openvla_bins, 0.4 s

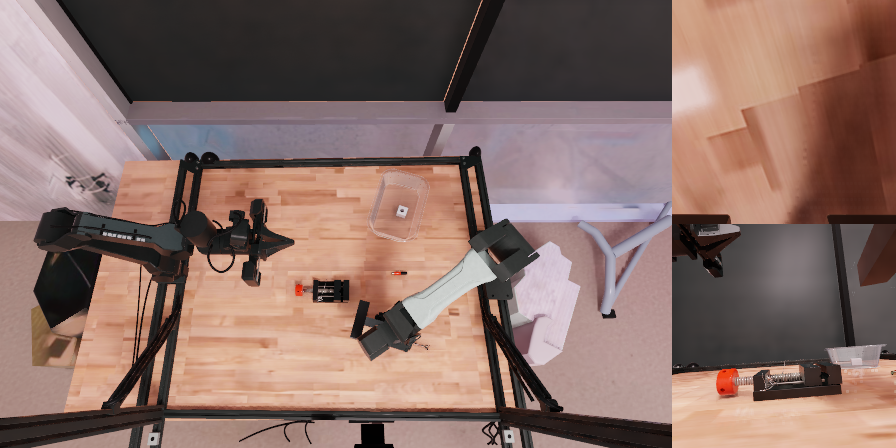R 182 306 1009, 1 39 92, 28 -88 37, 9. Camera 1068, 0 -39 -92

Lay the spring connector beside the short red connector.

128 128 127 128 127 128 0
